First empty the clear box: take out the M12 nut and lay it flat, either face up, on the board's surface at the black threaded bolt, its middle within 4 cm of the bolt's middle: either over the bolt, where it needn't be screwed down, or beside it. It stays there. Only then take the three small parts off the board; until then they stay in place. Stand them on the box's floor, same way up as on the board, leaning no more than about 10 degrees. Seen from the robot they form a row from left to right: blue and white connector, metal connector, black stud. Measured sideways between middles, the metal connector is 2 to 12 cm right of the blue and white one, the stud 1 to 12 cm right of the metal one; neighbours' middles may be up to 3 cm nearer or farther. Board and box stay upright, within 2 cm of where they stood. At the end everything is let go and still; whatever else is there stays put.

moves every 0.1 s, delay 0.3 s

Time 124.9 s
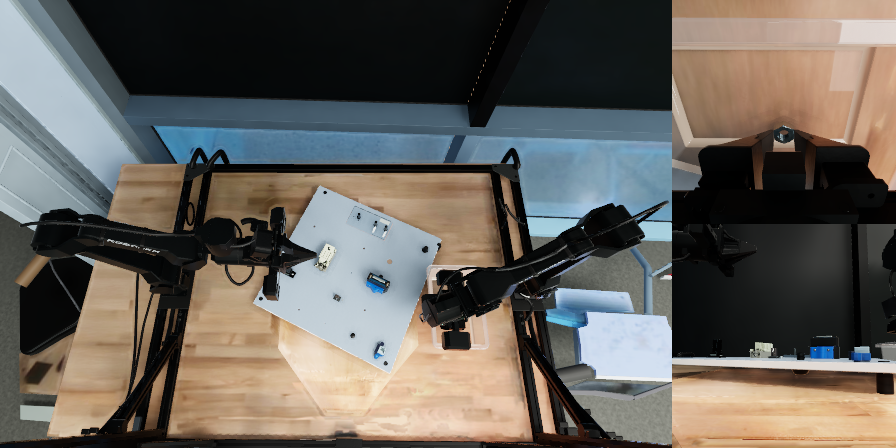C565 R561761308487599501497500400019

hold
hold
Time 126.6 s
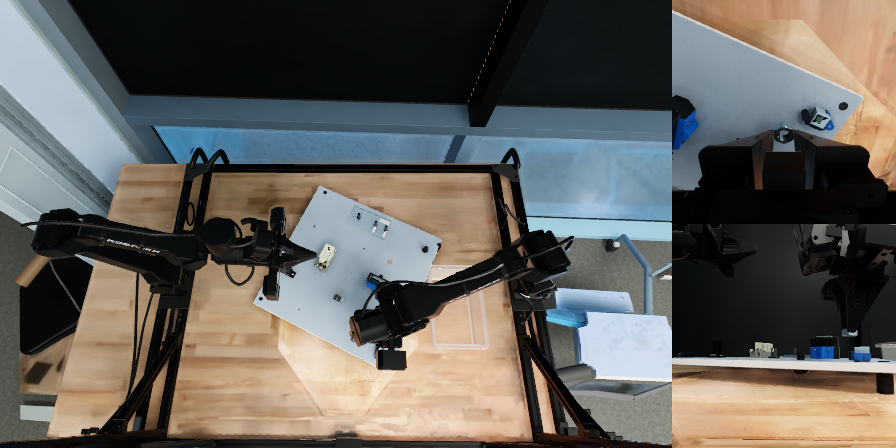C565 R517751295487599501497500400019

R496512499
R500510500
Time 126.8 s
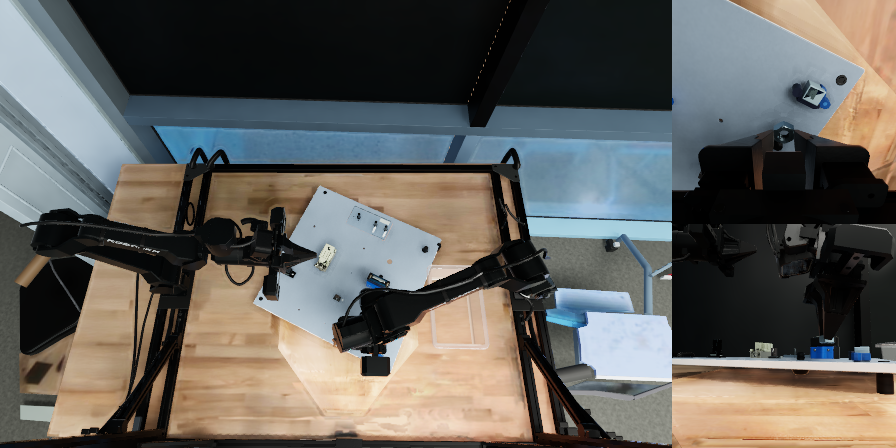C565 R512754293487599501498501400019

R500508500
R500503500500500500514
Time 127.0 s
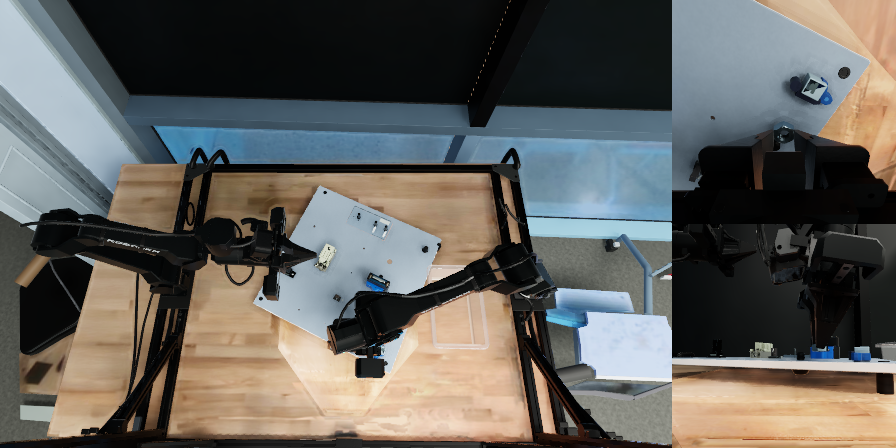C565 R511756293486599501498500400019

R500501500500500500513
R500501500500500500511
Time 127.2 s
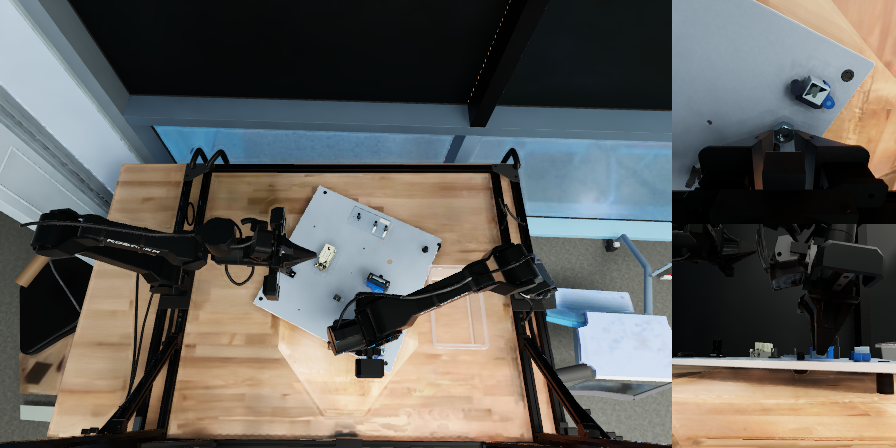C565 R511758293487599501498500400019

hold
hold
